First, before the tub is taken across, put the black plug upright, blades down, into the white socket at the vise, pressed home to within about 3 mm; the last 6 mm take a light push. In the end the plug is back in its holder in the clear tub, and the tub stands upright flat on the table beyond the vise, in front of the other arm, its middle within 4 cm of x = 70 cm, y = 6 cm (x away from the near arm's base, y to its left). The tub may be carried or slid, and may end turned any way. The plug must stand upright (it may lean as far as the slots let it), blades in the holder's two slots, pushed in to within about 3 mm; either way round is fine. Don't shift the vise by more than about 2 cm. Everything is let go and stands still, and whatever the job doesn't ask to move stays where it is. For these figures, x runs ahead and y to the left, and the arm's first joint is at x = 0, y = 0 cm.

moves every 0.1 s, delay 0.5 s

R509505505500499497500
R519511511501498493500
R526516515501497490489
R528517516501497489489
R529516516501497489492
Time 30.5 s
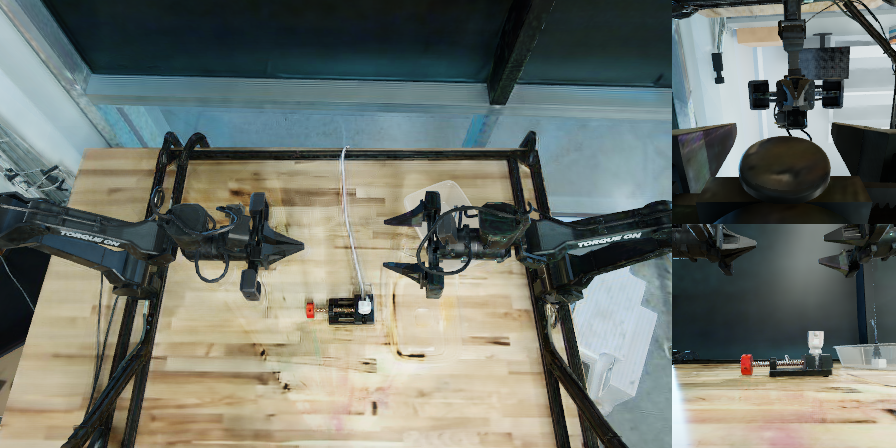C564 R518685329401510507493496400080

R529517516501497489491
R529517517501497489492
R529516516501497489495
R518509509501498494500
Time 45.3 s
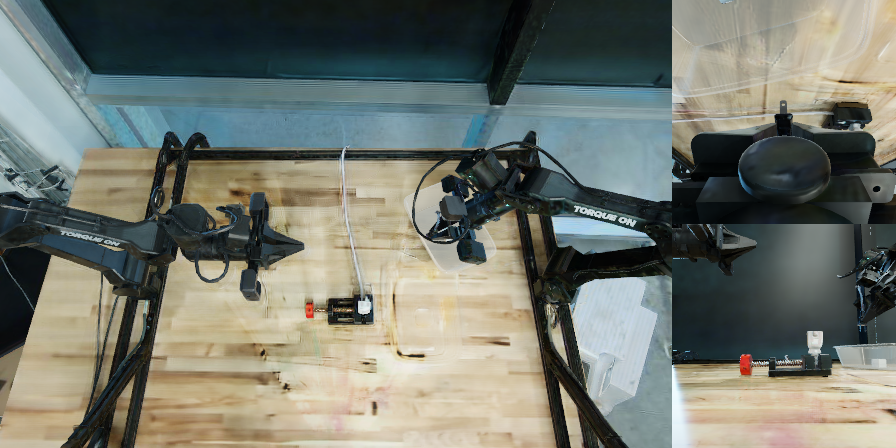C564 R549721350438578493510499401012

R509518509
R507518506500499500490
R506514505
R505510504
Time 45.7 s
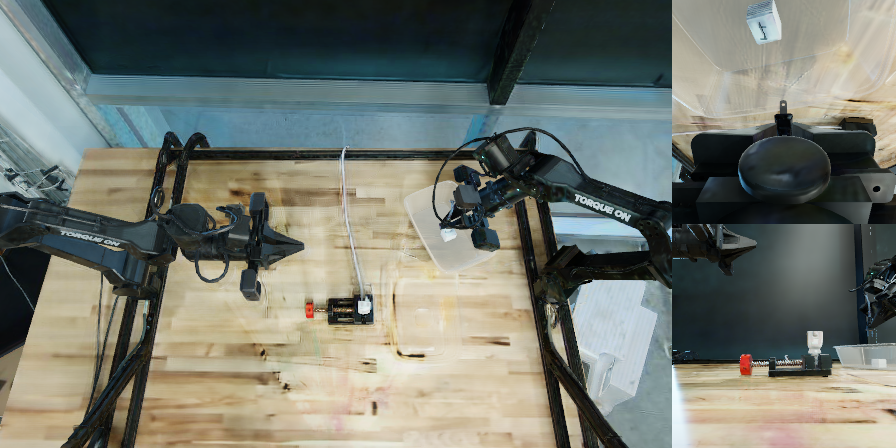C564 R556724357438578492512499401012

R503509502
R501508501
R500507500
R501507500
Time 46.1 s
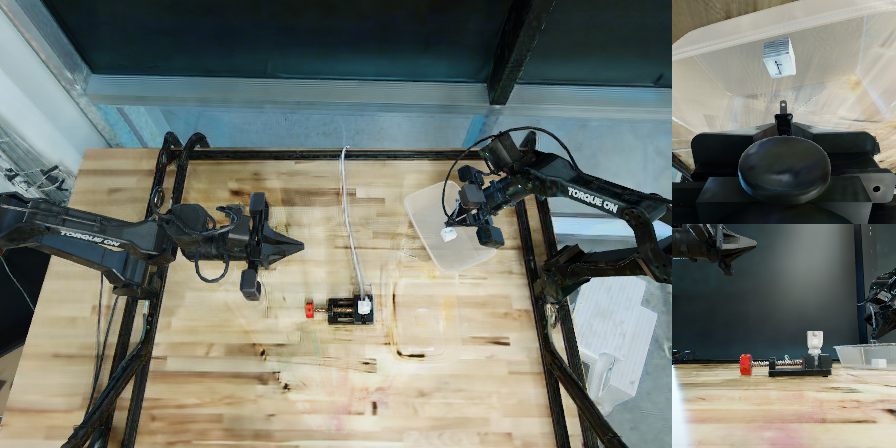C564 R560731361438578491514499401012

R501507500
R501507500
R501506500
R501503500
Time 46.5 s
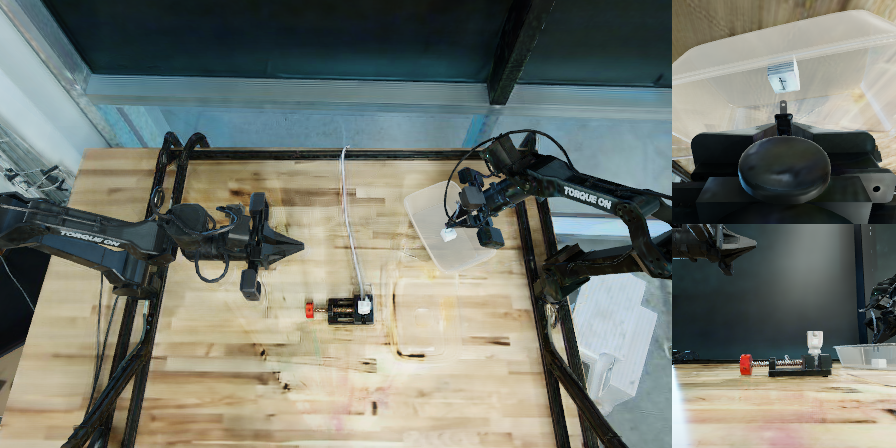C564 R561734362438578490514499401012

hold
hold
hold
hold
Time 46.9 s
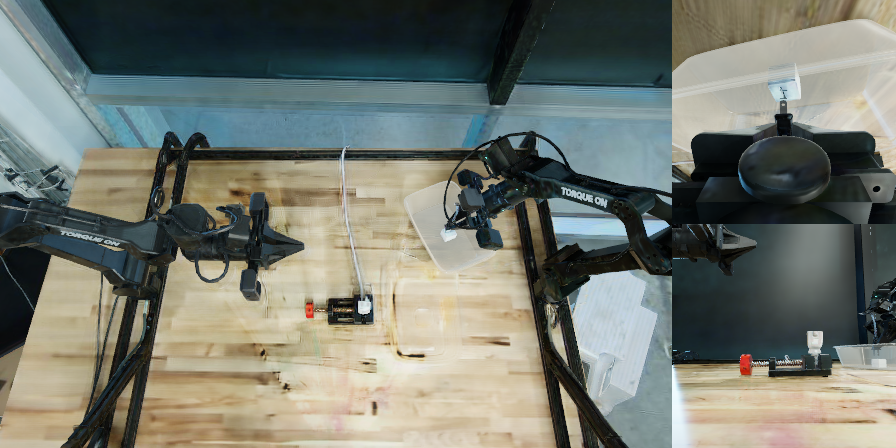C564 R561737362438578490514499401012

R500502500
R501504500499500501490
R500505500
R500506500
R500505500
R500506500
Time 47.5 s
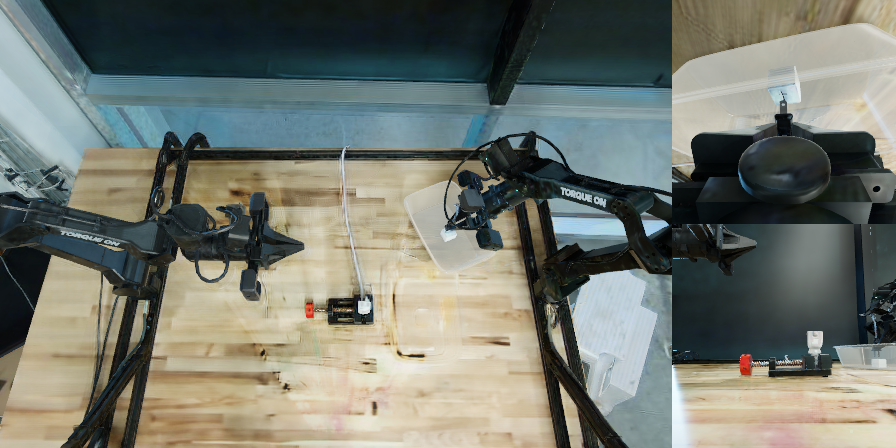C564 R562737362438578490514499401012

R500506500
R500505500
R500502500
hold
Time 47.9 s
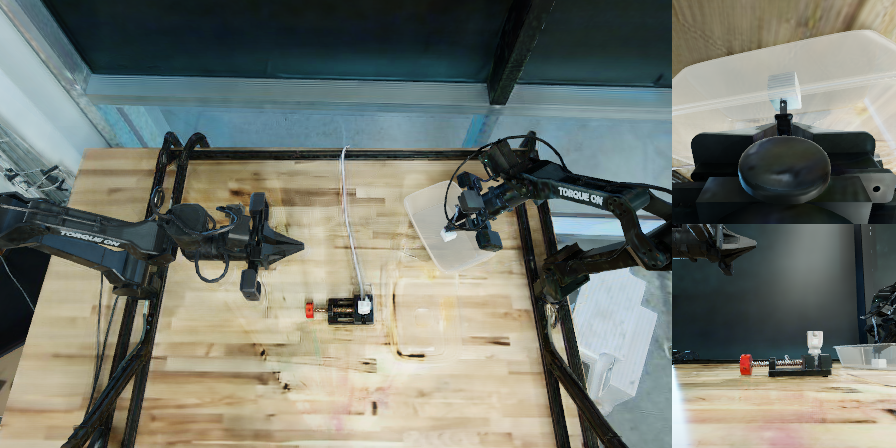C564 R562739362437577489515498401012

hold
hold
R500501500500500499514
R500501500500500499514
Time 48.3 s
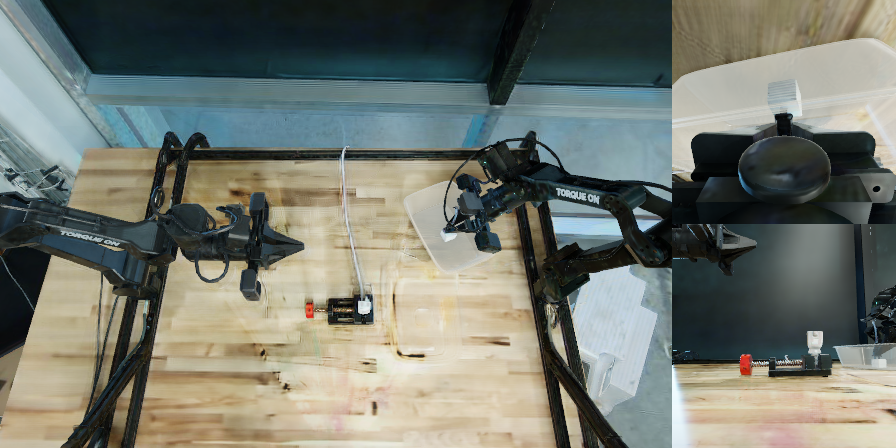C564 R562741362437577490515499401012

R500500500500500500512
hold
hold
hold
hold
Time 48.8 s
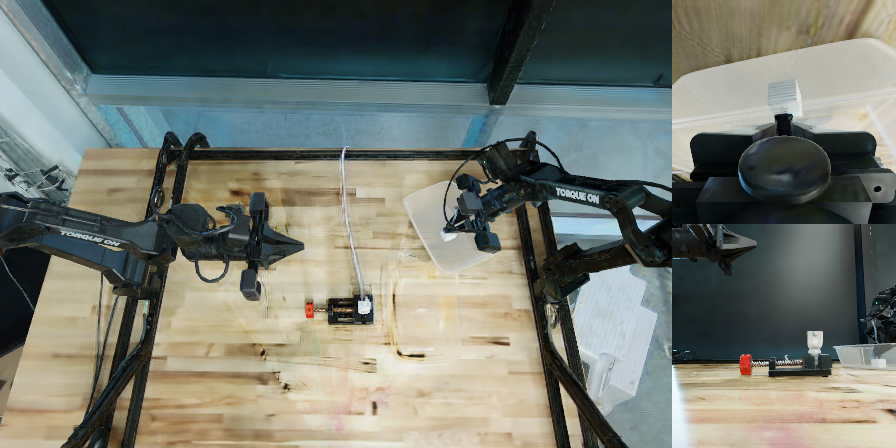C564 R562741362437577489515498401018

R506492501500500500507
R513484502500500500507
R515482499507500496500
R514483494513500492500
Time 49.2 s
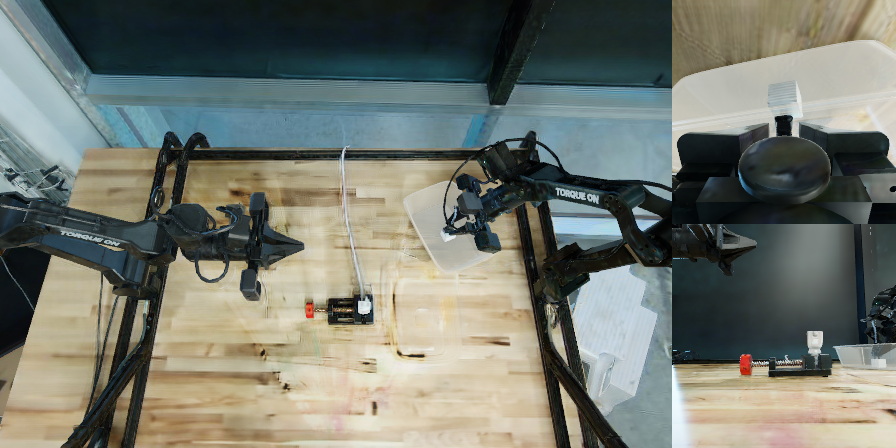C564 R562741362437577489515498401025

R510487488516500490500
R508492484516500490500
R504494481516500491500
R503495480516501490500
R503495479516501490500
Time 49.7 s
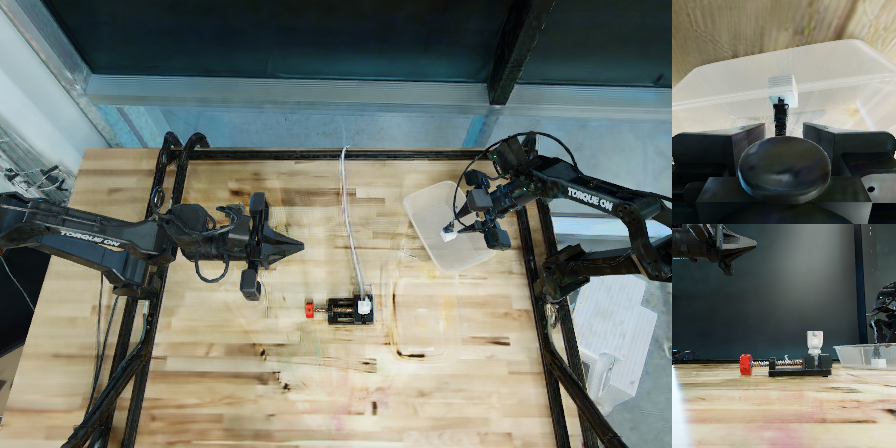C564 R566735361440580494515504401032

R503496479515500490500
R503496480515501490500
R503495480515501491500
R502497488510500495500
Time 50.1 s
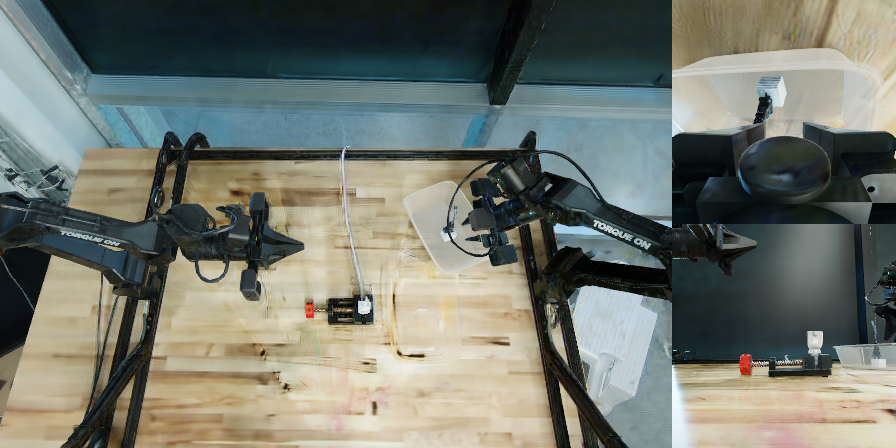C564 R568732354452587512518523404032

R502498491509500495500
R501498489508500494500
R501497488509500495500
R501498493506500497500
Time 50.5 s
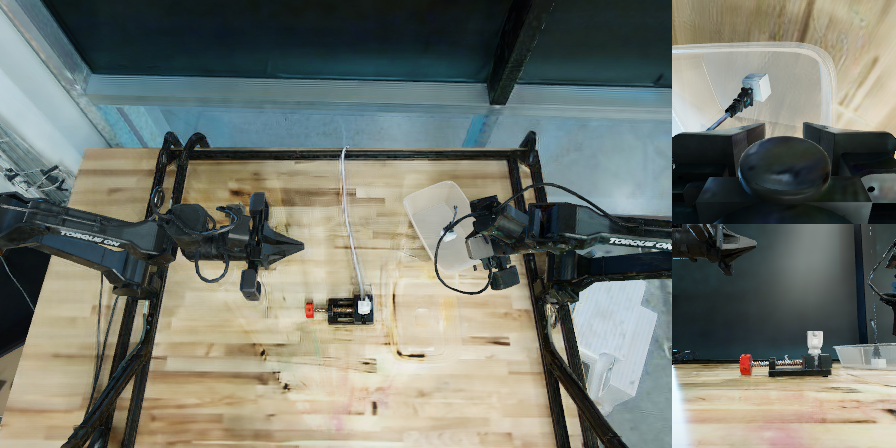C564 R569730346465588531523540411032

R501501494505500497500
R501503495504501497500
R501504495505500497500
R500503496504500497500
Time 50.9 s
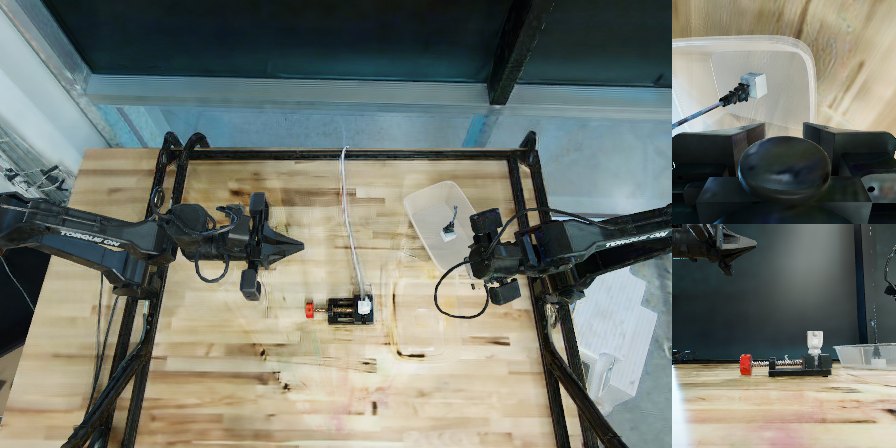C564 R570729341472586542526549417032

R500503496504500498500
R501503496504500498500
R501502497503500498500
hold
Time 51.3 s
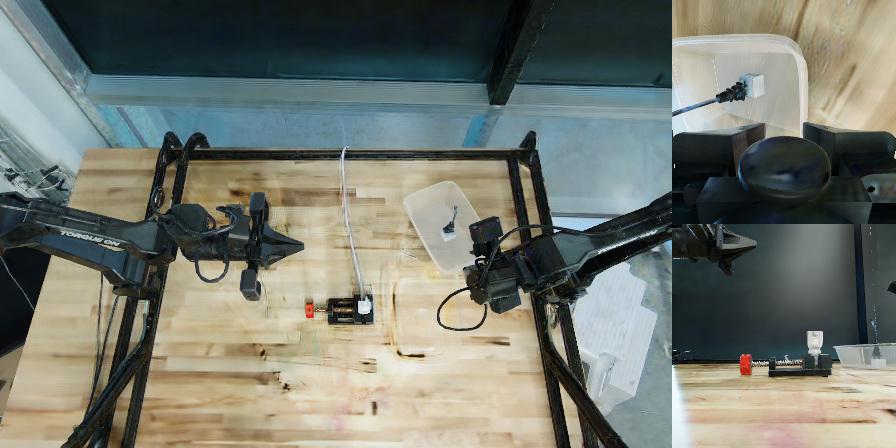C564 R570730338476584549529554421032

hold
hold
hold
R499507503
